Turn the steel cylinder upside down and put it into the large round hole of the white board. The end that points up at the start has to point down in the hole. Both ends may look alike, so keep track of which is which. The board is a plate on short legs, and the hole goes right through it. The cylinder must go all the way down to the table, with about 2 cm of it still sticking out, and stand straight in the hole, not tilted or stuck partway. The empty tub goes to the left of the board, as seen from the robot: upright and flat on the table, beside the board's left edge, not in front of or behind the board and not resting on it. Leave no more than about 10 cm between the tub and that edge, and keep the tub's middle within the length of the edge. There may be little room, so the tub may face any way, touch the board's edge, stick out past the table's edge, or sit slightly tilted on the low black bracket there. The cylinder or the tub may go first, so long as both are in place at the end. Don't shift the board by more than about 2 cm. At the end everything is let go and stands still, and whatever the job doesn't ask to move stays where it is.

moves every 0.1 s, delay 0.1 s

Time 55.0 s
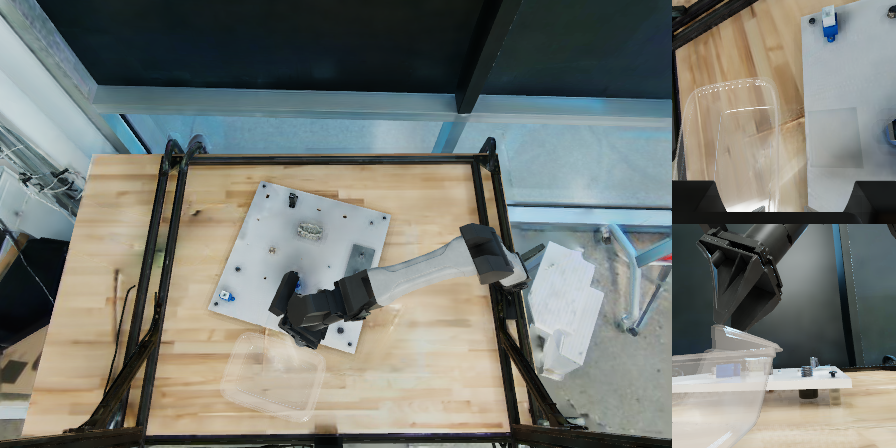C566 R485747290440579490528532590034

R500497500
R500497500
R500498500
hold
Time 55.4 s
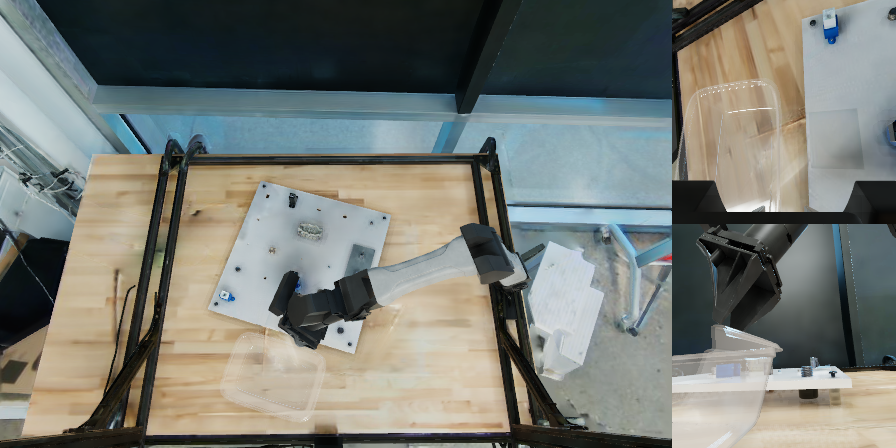C566 R485746290439579490528533590034

hold
hold
hold
hold
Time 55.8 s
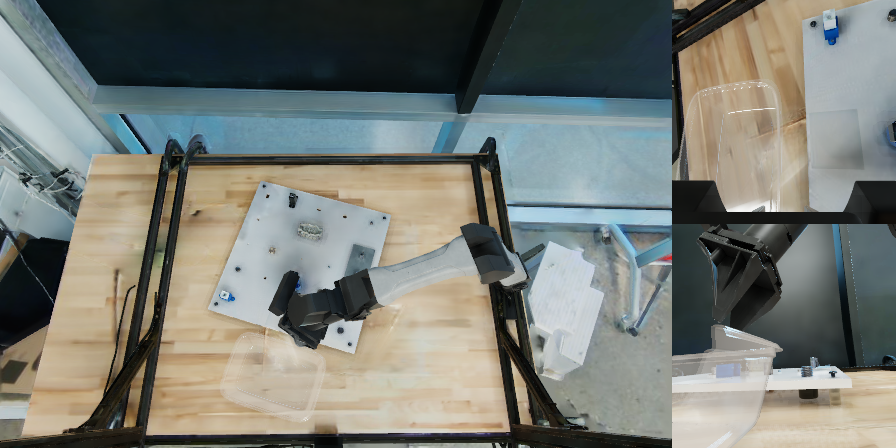C566 R485746290439579490527533590034

hold
hold
hold
hold
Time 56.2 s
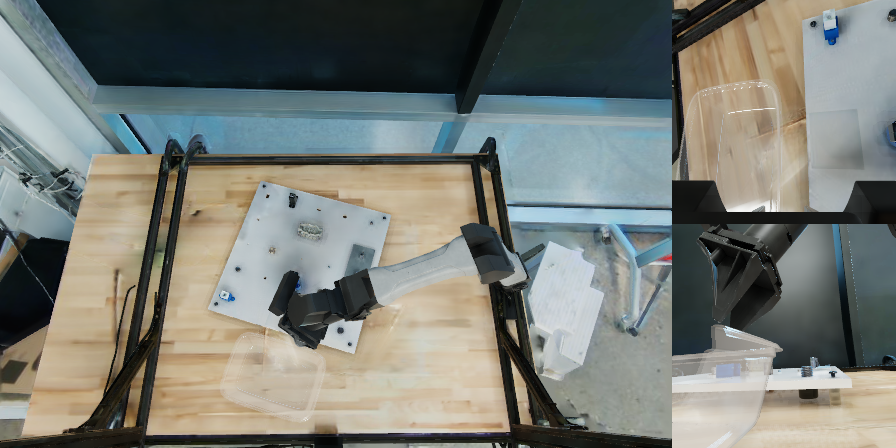C566 R485746290439579490527533590034

done
